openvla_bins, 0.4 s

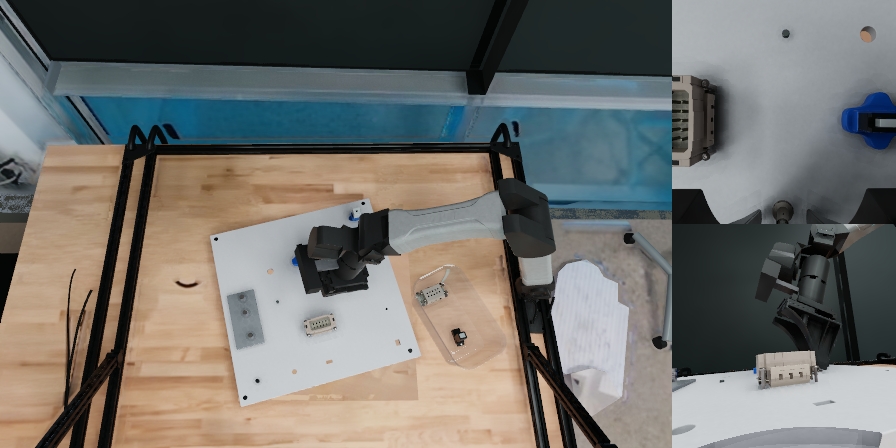R 27 125 1055, -33 48 81, -28 -87 40, 38. Camera 1060, 2 -41 -91

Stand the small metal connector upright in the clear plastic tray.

128 128 128 128 128 128 132
